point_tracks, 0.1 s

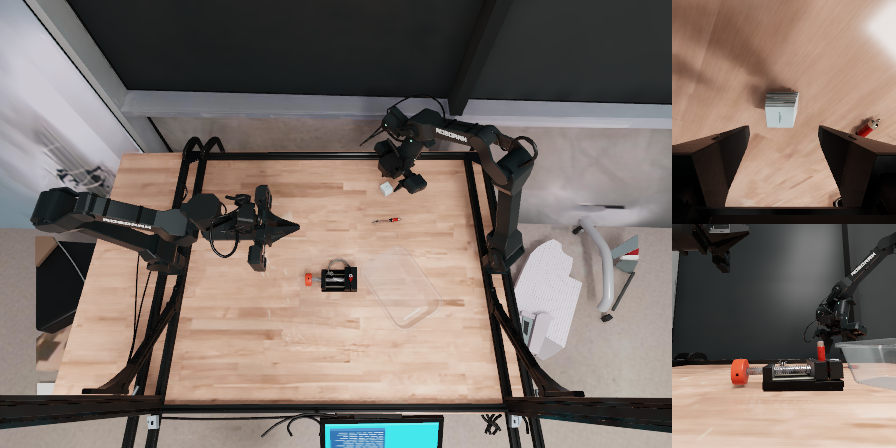R 166 -129 1134, -28 55 78, 54 77 -35, 58. Camera 1028, 0 -42 -91
0: (407.7, 154.0, 1.040)
1: (383.3, 172.4, 1.148)
2: (398.3, 191.0, 1.121)

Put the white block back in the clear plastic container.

0: (400.9, 160.0, 1.050)
1: (380.3, 176.5, 1.163)
2: (395.0, 194.9, 1.136)
